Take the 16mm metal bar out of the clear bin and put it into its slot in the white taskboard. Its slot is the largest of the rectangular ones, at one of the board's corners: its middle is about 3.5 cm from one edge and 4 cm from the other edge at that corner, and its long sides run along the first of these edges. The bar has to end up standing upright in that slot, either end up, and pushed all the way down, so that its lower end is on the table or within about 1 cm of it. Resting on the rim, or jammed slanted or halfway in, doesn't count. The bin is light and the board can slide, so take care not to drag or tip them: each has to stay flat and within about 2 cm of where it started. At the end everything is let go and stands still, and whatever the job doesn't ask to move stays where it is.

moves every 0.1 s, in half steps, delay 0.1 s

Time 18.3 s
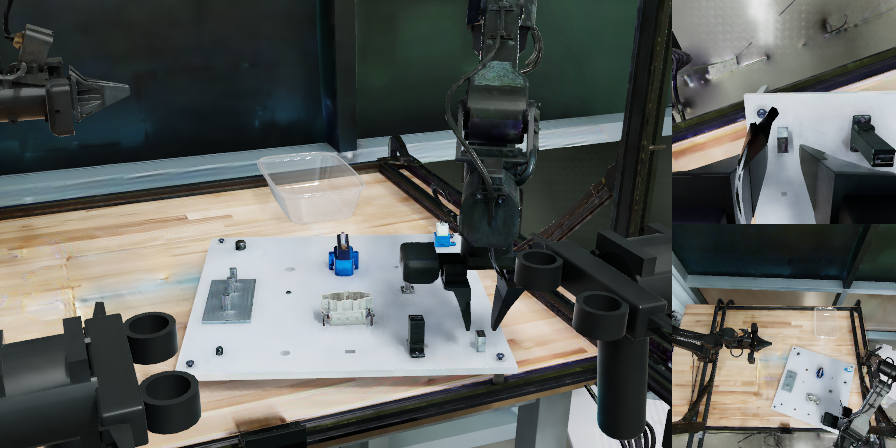C522 R539616458500600501400500497026

R500442497
R501442498
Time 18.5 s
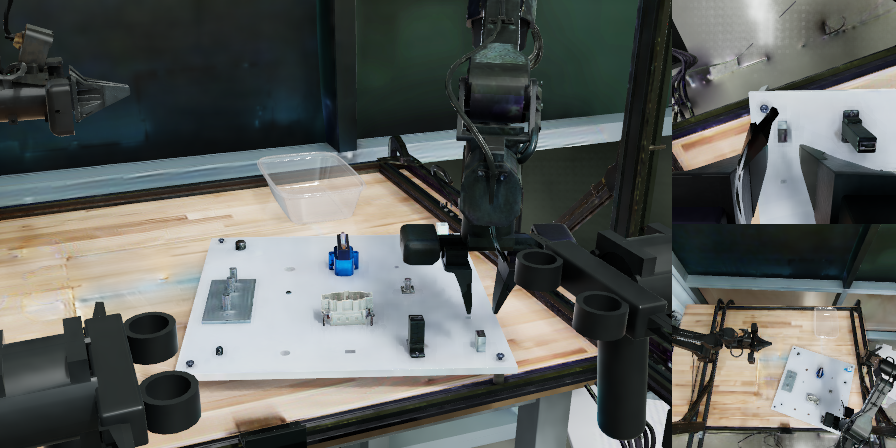C522 R539611458500600501400500497026

R500442500
R500466500
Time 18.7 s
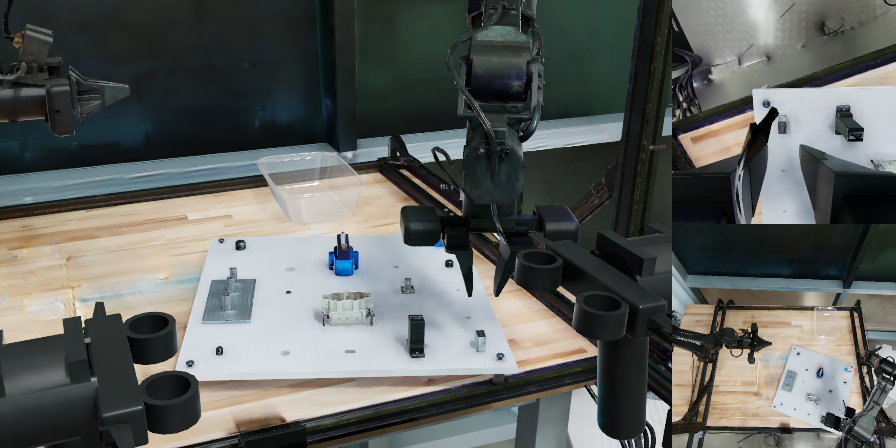C522 R539605458500600501400500497026

R498488499
hold
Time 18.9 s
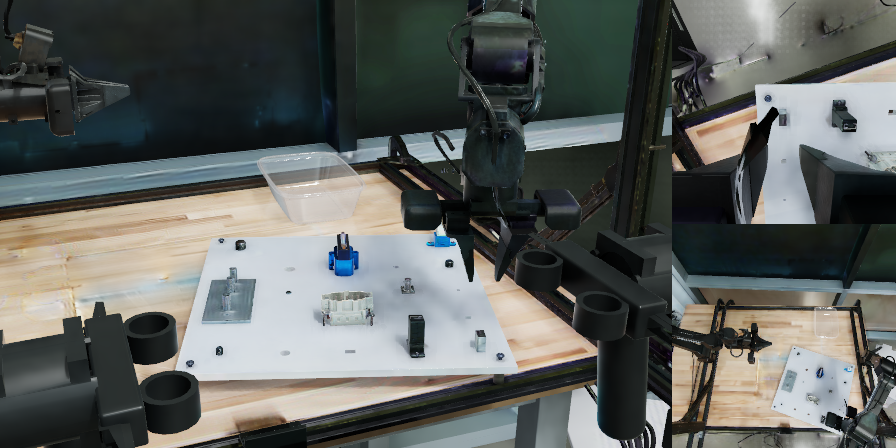C522 R539602458500600501400500497026

hold
hold
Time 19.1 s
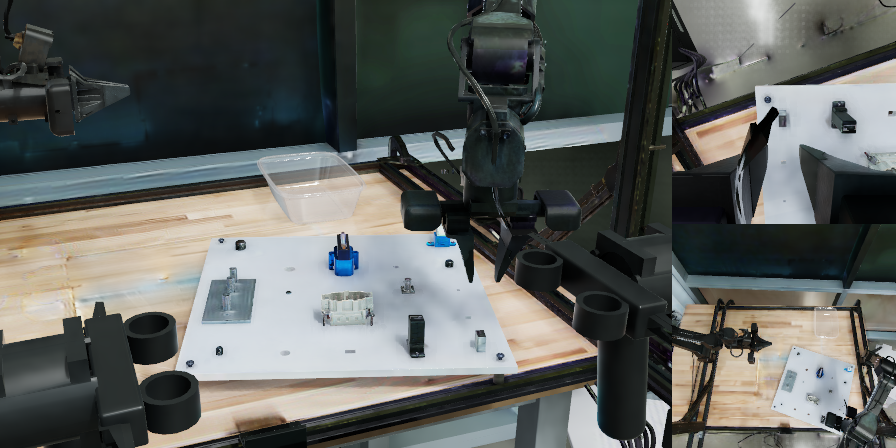C522 R539602458500600501400500497026

hold
hold
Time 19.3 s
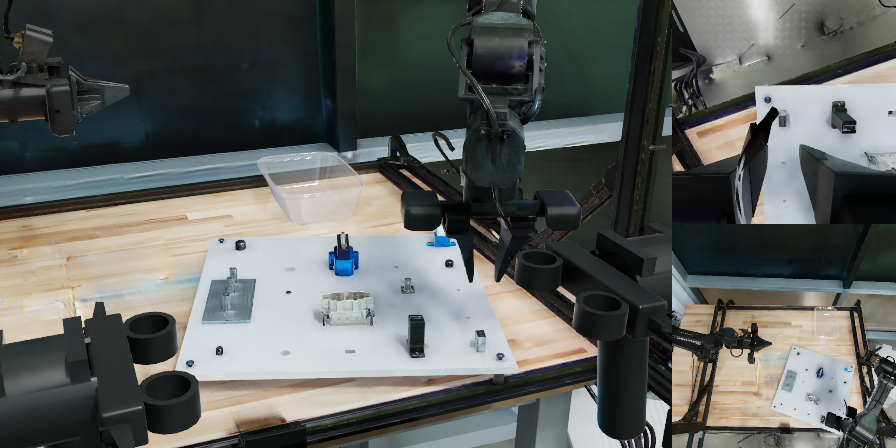C522 R539602458500600501400500497026

hold
hold
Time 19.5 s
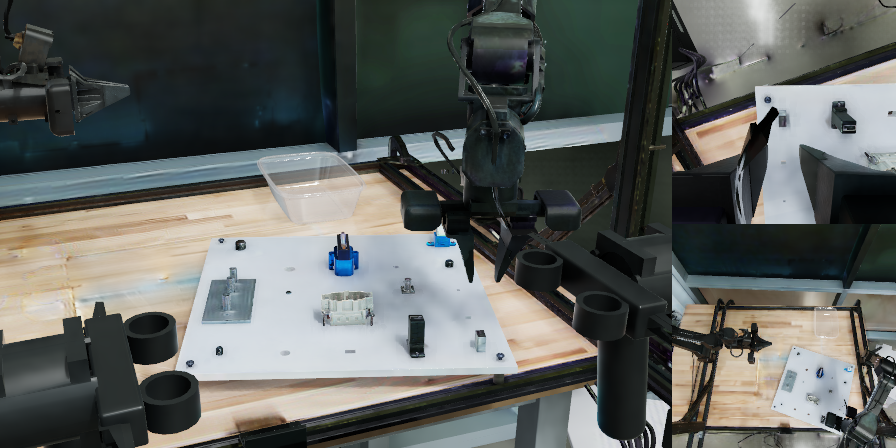C522 R539602458500600501400500497026

hold
hold
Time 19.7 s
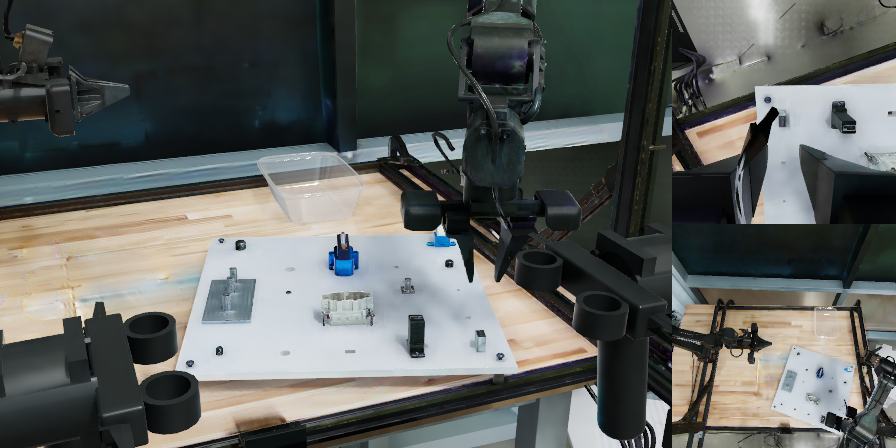C522 R539602458500600501400500497026

hold
hold
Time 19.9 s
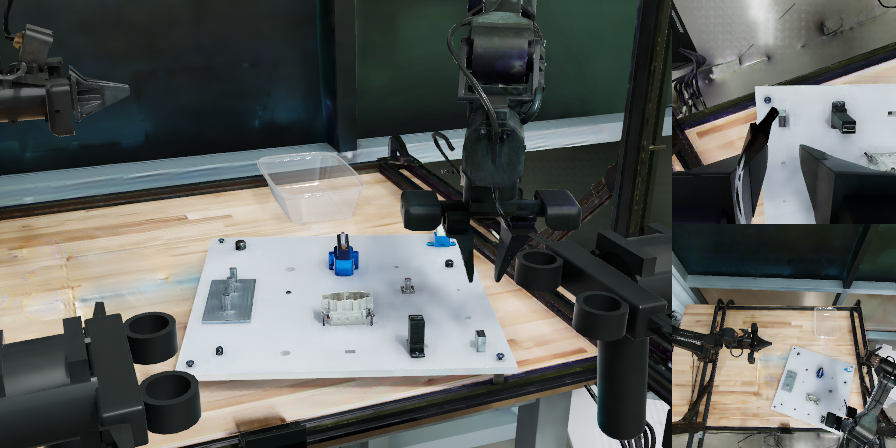C522 R539602458500600501400500497026

hold
hold
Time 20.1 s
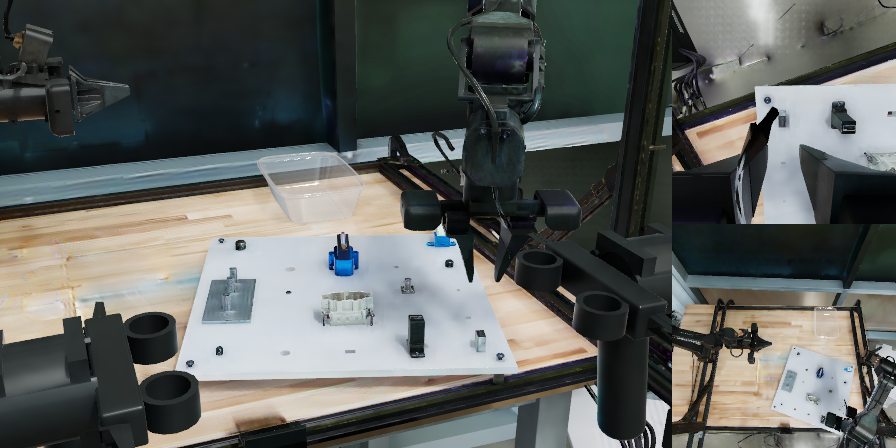C522 R539602458500600501400500497026

done
